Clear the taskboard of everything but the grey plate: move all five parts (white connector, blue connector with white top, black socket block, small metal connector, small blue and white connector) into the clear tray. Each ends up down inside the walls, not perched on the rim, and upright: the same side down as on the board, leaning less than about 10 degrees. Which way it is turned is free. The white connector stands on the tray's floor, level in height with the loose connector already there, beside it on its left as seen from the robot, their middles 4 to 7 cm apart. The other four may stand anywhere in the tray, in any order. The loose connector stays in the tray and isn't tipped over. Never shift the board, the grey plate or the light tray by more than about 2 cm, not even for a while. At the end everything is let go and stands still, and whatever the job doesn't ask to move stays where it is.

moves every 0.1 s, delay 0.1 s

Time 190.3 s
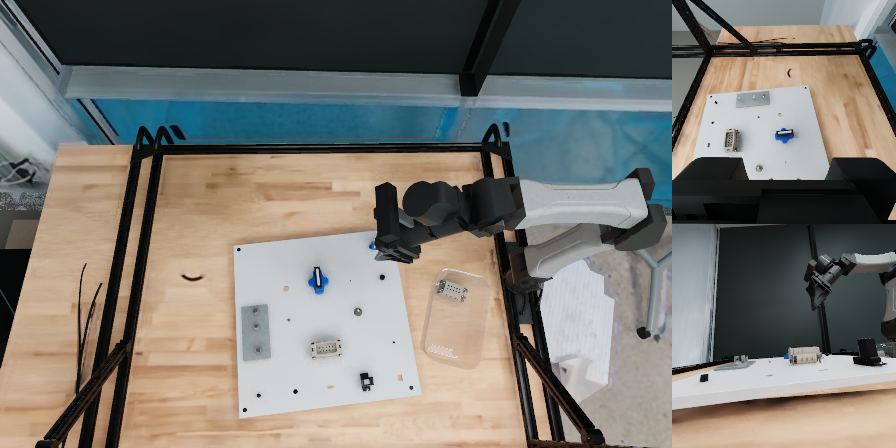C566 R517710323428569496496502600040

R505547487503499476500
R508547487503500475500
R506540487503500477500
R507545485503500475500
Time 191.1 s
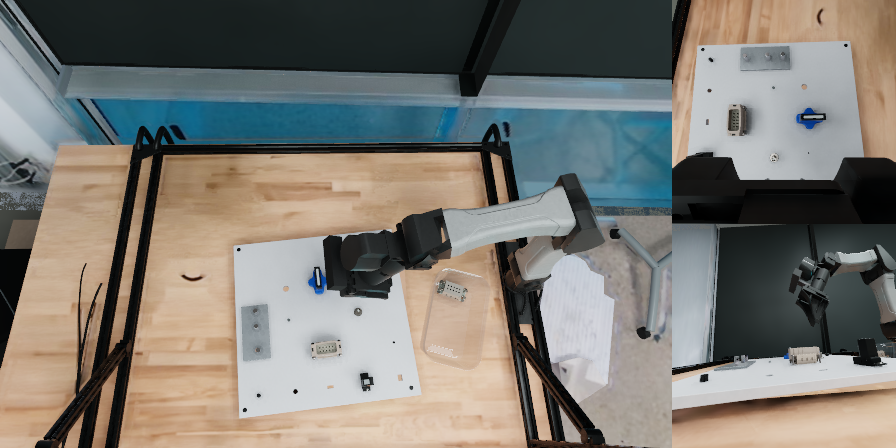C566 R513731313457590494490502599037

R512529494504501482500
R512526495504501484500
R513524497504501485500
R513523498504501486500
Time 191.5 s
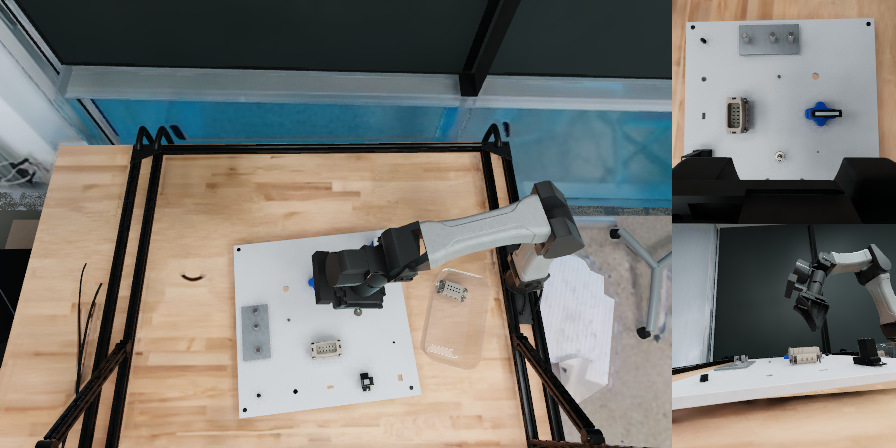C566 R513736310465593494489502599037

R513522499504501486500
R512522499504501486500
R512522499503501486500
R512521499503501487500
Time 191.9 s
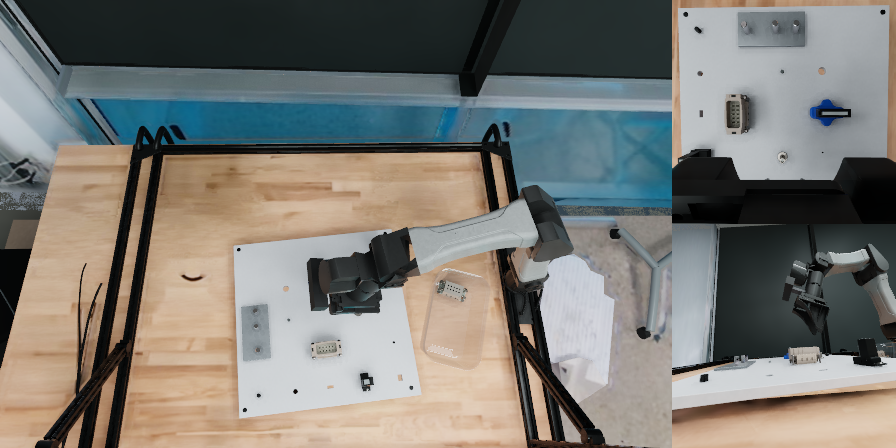C566 R512738309470595495489502599037

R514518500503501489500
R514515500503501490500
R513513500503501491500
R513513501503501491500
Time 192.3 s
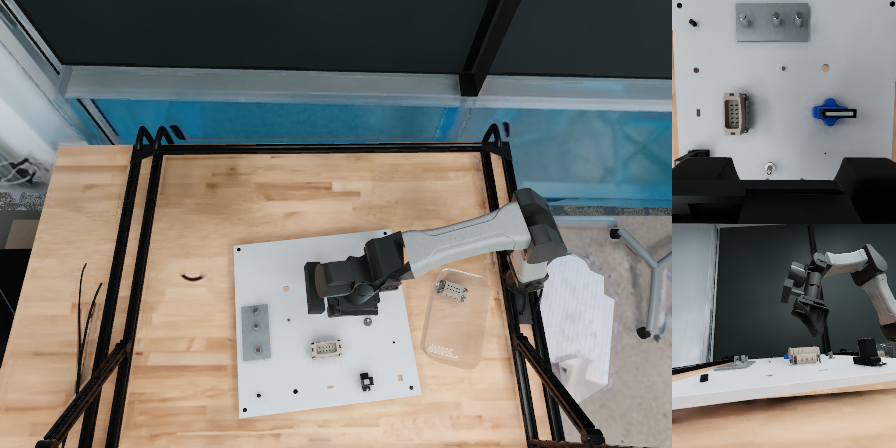C566 R513740308472596495488502599037

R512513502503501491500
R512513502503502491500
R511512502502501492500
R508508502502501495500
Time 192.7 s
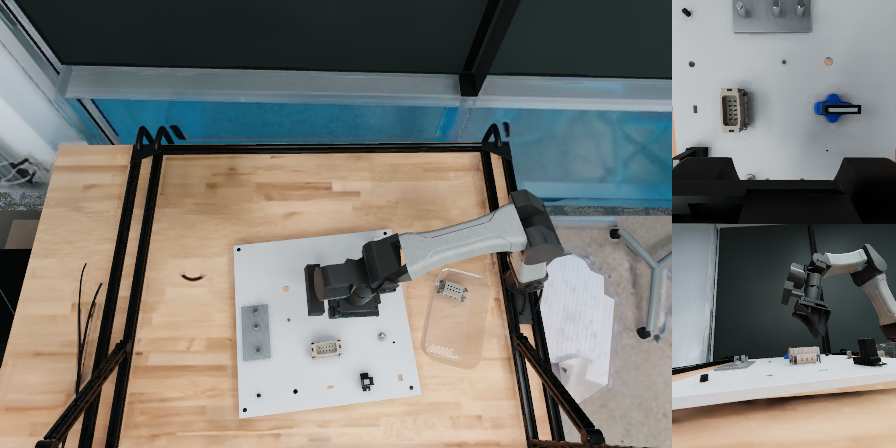C566 R515742308478597496489501599037

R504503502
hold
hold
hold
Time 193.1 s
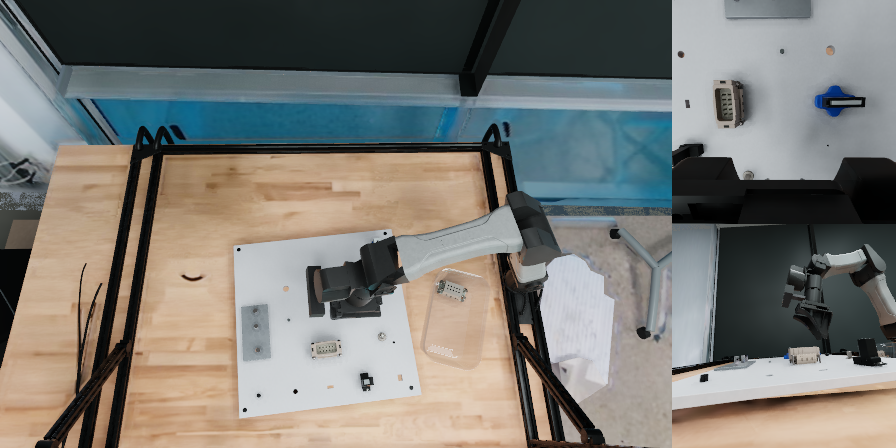C566 R516743309480598498490500599037

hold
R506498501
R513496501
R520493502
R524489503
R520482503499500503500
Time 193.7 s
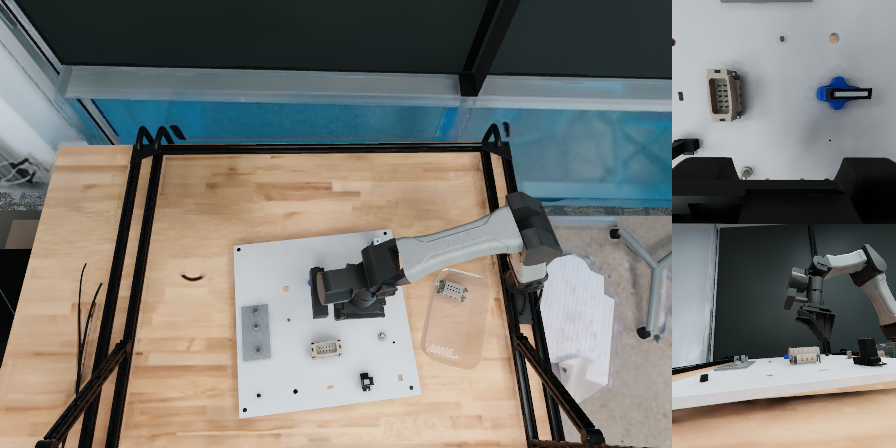C566 R520744309483599498489500599037

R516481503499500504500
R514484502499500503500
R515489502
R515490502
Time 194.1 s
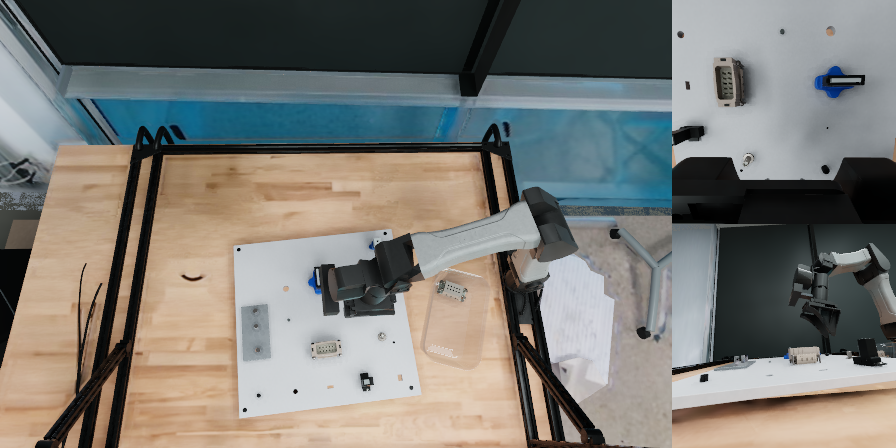C566 R523741309481598498489500599037

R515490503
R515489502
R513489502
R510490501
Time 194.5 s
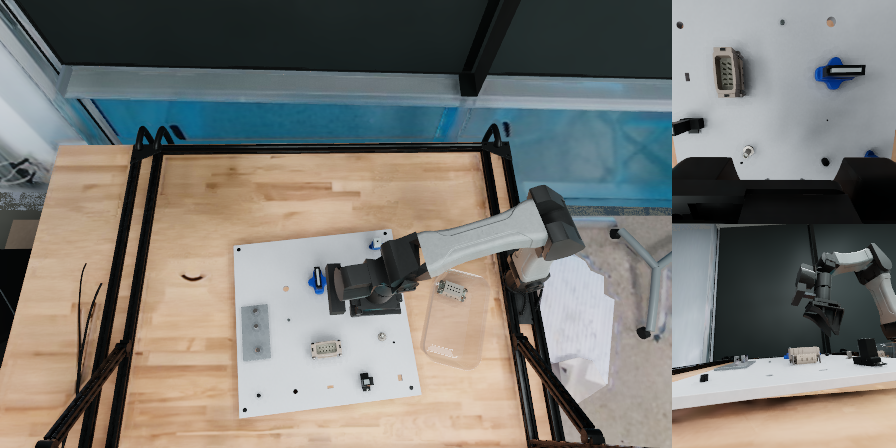C566 R526740310482598498489500599037

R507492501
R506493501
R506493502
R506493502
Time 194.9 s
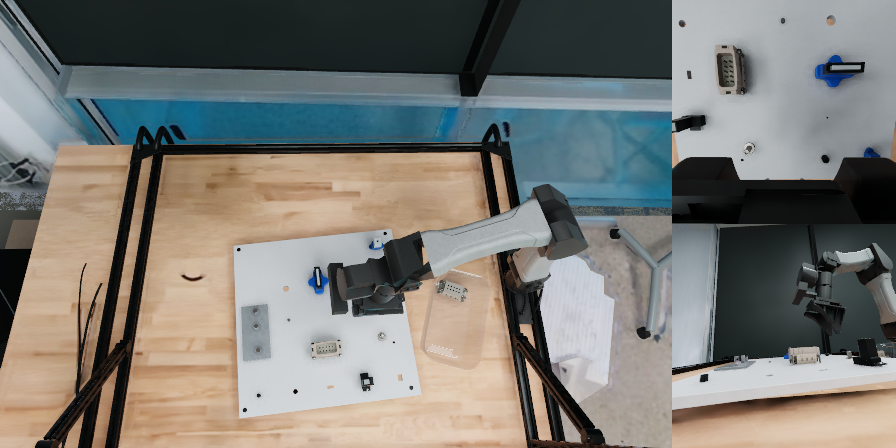C566 R527740310482598498489500599037

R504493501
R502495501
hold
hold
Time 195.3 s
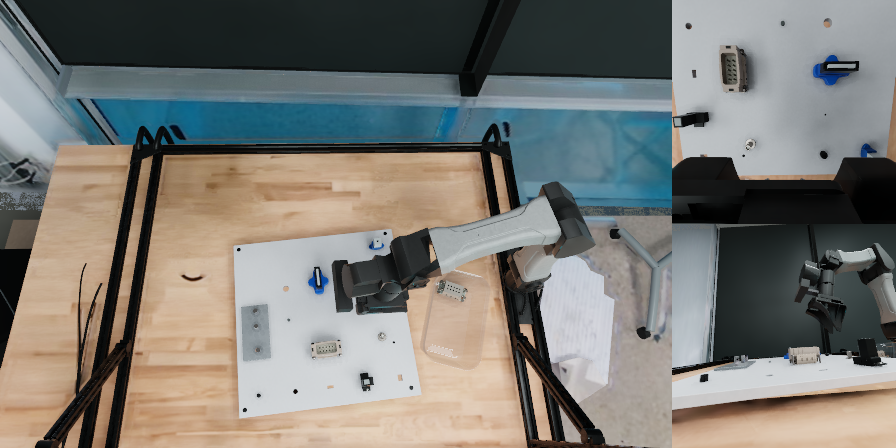C566 R528737310480598497489500599037

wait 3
R500504493
R500506487500498500500
R500512473501496501500
R499517464501494501500
R495518467501495502500
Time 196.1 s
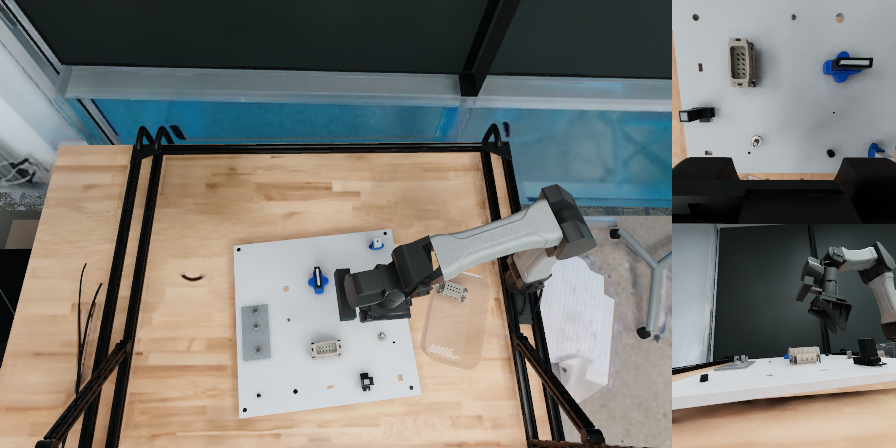C566 R531739304481598497484500599037

R488525471500497502500
R484531477
R484533481500500502500
R484532486
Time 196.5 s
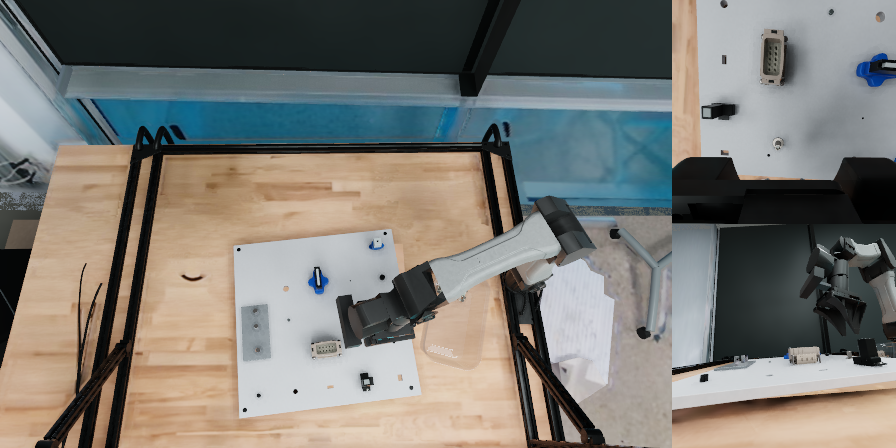C566 R531744297482598497481499598037

R484528488500500503500
R482525491499500504500
R483524493499501503500
R485522493499500503500
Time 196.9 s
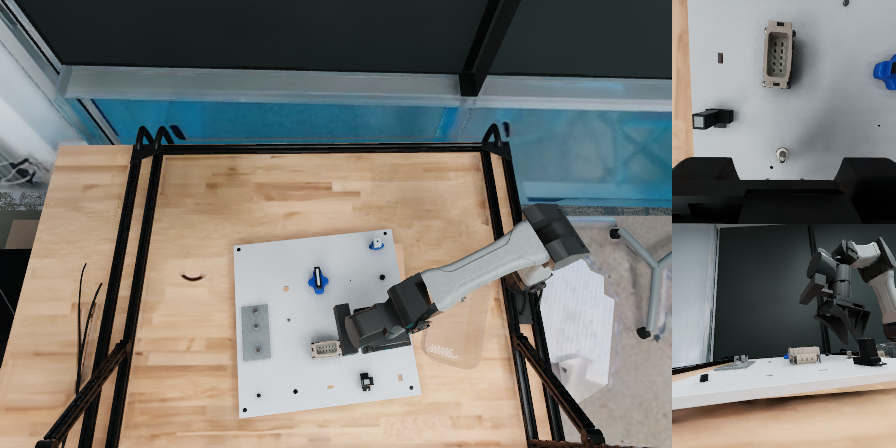C566 R530749295482598497480499598037

R485521494
R486520495
R486521496498500501500
R487520497
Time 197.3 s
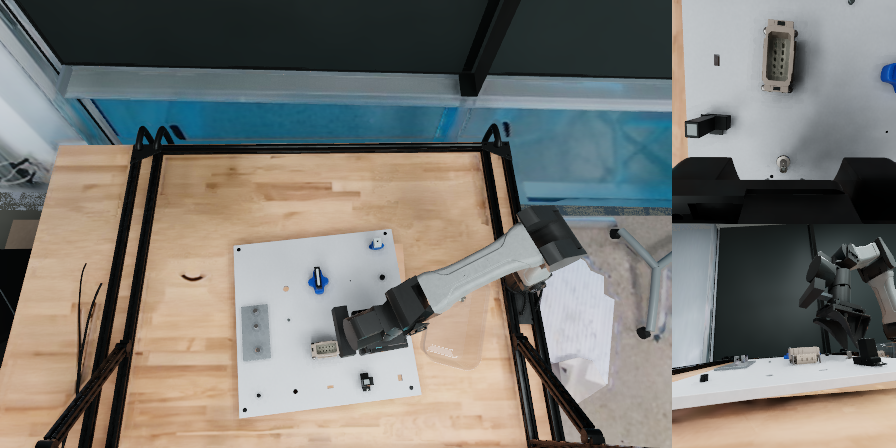C566 R529752295481598497480499598037

R488517496
R490514496
R490512496
R490512496
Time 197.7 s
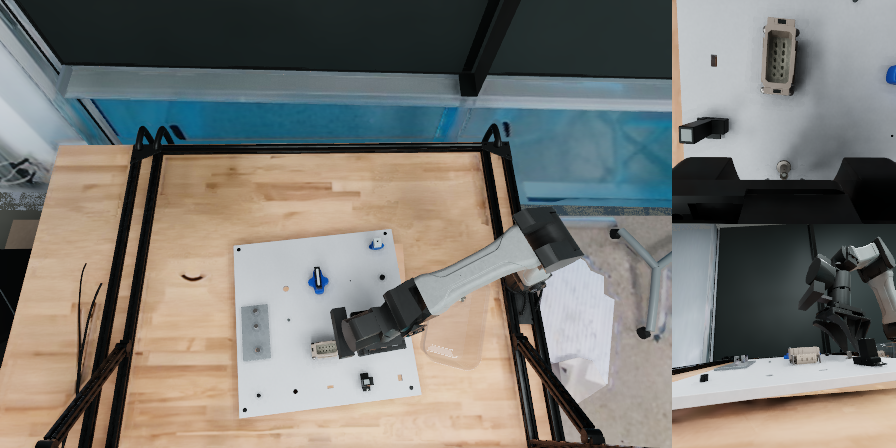C566 R528753295481598497480499598037

R491512496
R492510497
R494506498
R496502498
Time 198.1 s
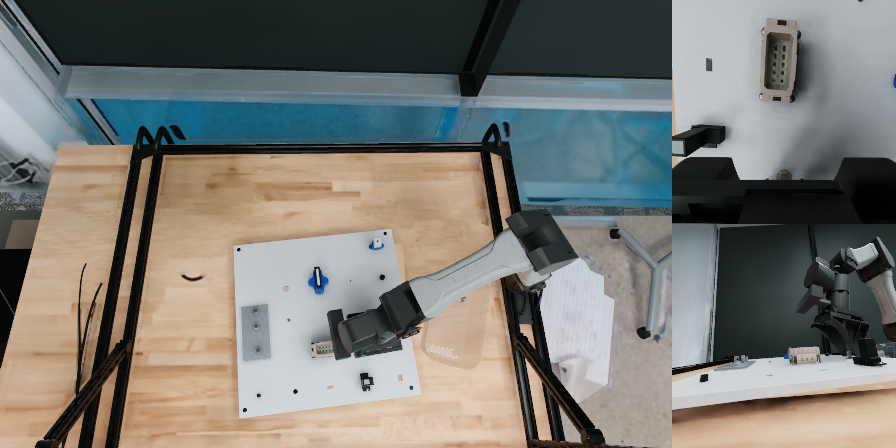C566 R526757294480598497481499598037

R499500498
hold
hold
hold
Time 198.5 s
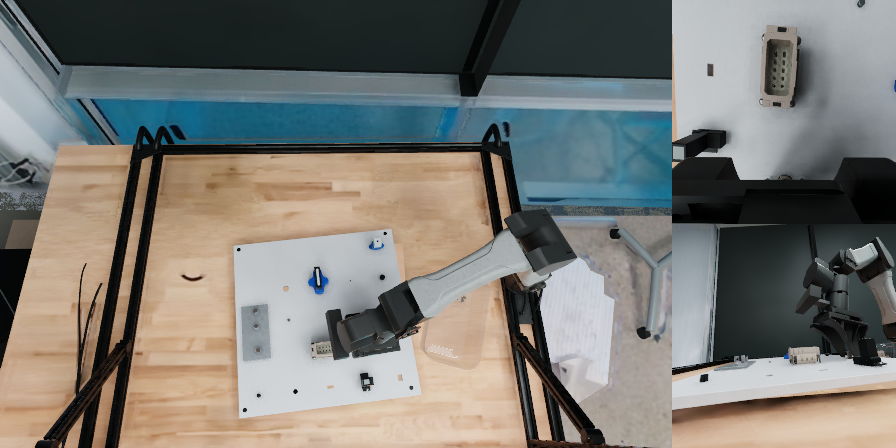C566 R526757294480598496481500598037

hold
R501500501501500500472
R501500501501500500472
R501500501501500500483
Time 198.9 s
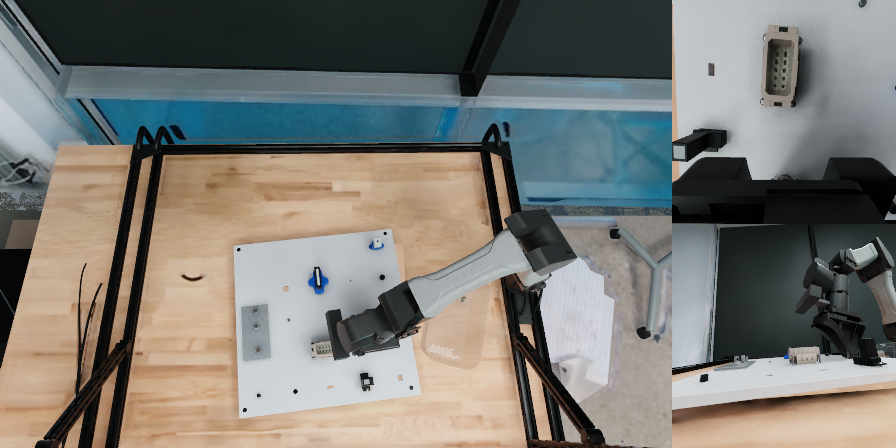C566 R526757294480598496480500598016

R501500501501500500493
R501500501500500500493
R501500501500500500493
R502495501
R503490501
R512477503500502500490
R521463505500503500490
R533456507500506500490
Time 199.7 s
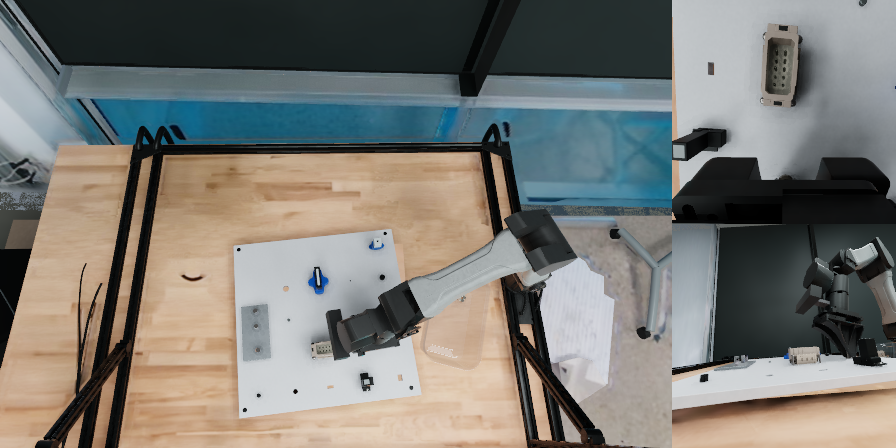C566 R527755294481598496480500598016

R541454508500508501490
R547460509500510500490
R552472511501511498490
R553481513502513497490
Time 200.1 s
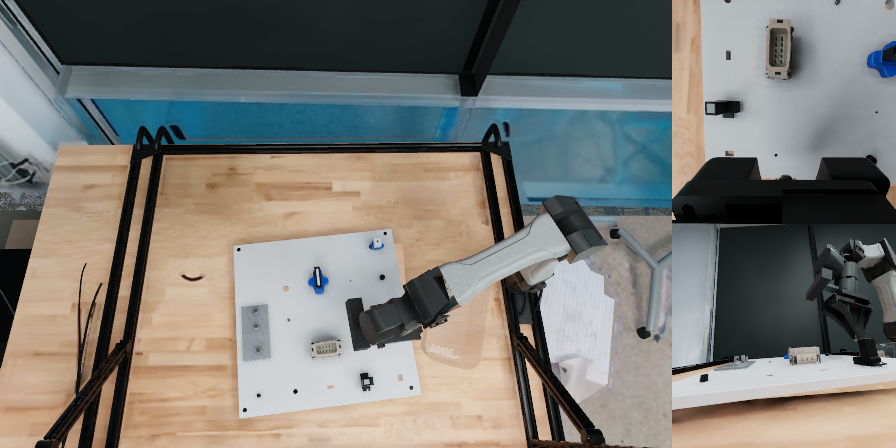C566 R537744295478597495485502599016

R554484514502513498490
R542486511502511499490
R540486511501511500490
R541487511501512500490
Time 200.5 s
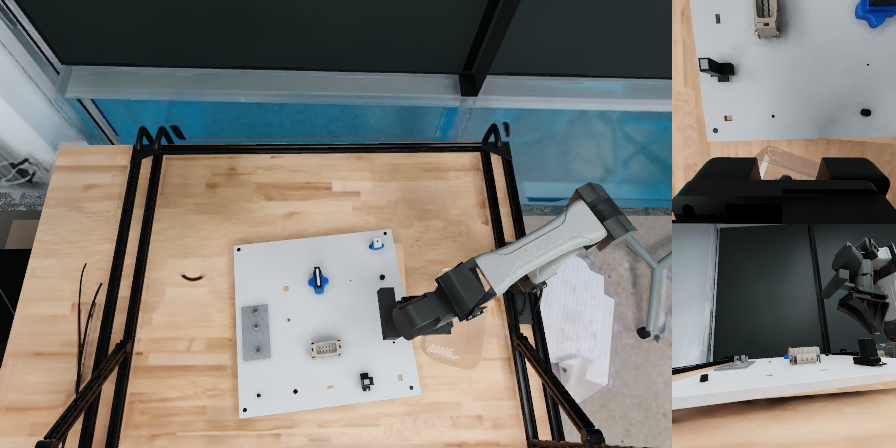C566 R551741298479598497493502600016

R545489512502512499490
R542489512502512499490
R535490511502511500490
R530492511502510500490
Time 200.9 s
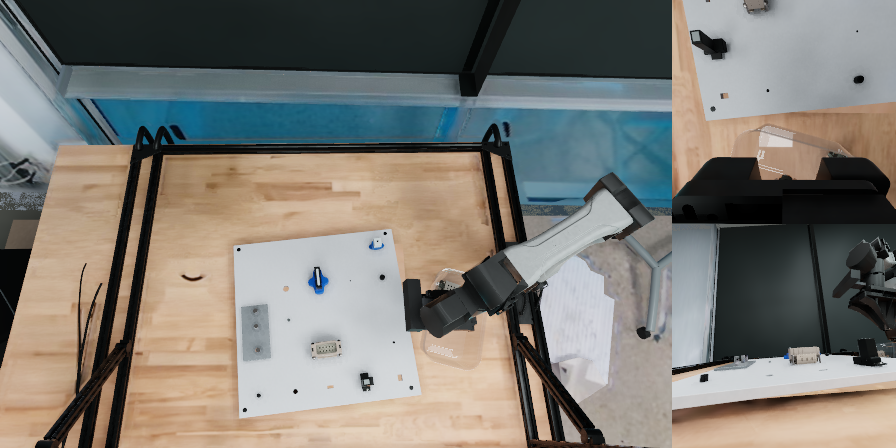C566 R562739299479598498500502600016

R526492510502509500490
R522493510502508500490
R519494509502507500490
R518495509502507500490
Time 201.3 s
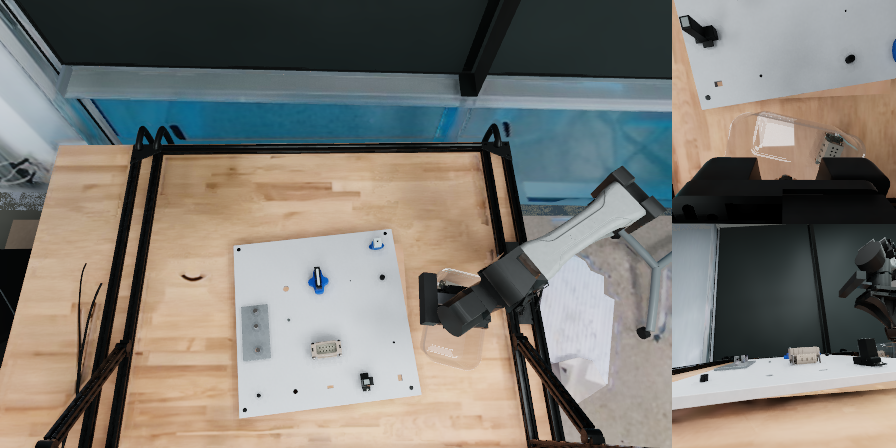C566 R567738300479598500505501600016

R517495508502506500490
R516494508502506500490
R516494508502505500490
R514495508502505500490
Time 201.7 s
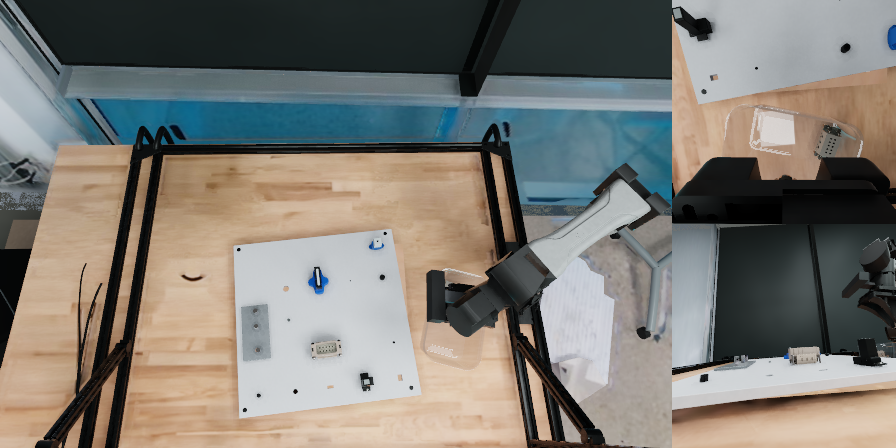C566 R571737301479598500508501600016

R511495508502504500490
R508496508502504500490
R507496507501504501490
R506496507501504501490
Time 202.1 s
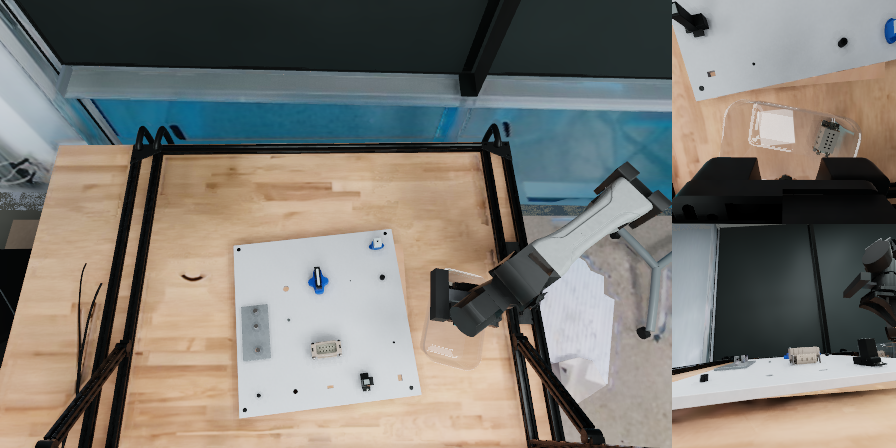C566 R572737301480598501509501600016

R506496507501503501490
R505496505
R503498504
R502499502
